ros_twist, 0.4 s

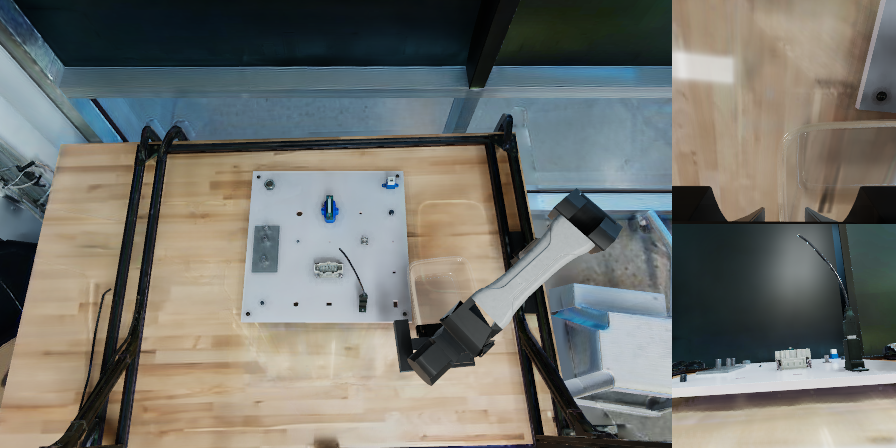R 189 183 91, 2 1 -100, 6 -100 0, 35. Camera 430 315 1083, 0 -39 -92, -100 2 -1

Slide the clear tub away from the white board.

twist: {linear: {x: 0.001, y: 0.002, z: -0.001}, angular: {x: 0.02, y: 0.00, z: 0.00}}
gripper: {position: 0.035}
